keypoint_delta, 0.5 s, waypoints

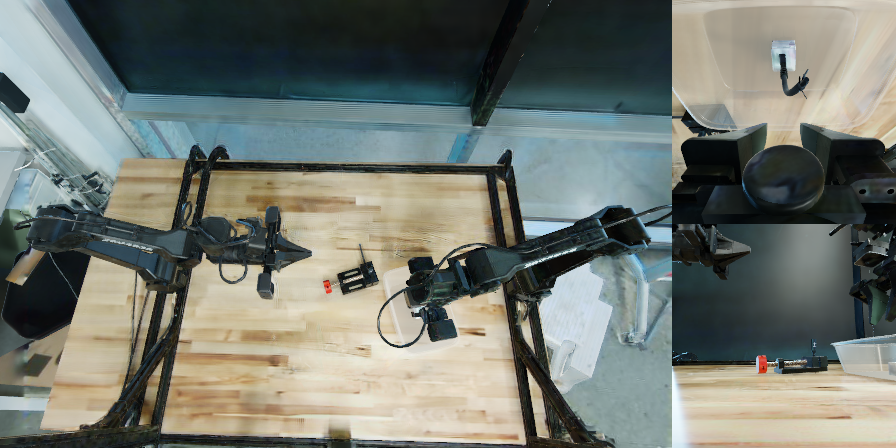R 177 927 211, -40 91 -8, 20 0 -98, 33. Camera 1027, -1 91 42, 100 1 0

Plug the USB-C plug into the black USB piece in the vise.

R516544506500499496499500506
